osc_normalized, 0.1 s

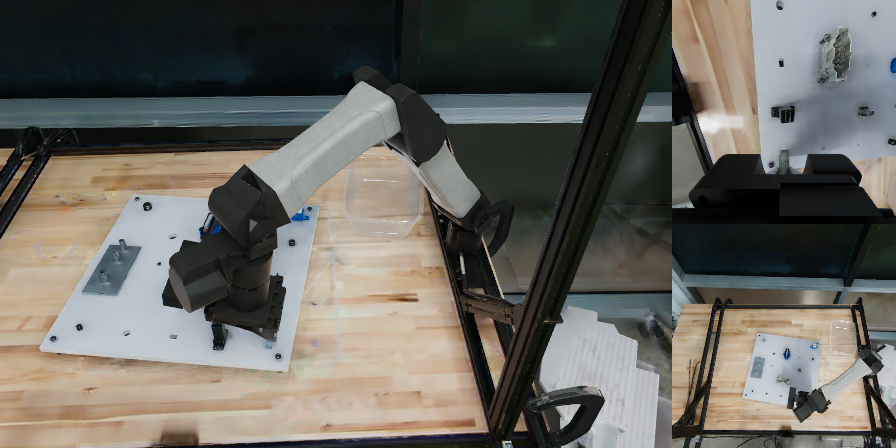R 334 228 69, 16 -16 -97, -16 -98 13, 13. Camera 260 744 727, -3 -75 -66, -100 4 0

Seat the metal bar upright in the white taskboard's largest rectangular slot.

[0.009, -0.010, -0.005, 0.023, 0.023, -0.003, 1.00]
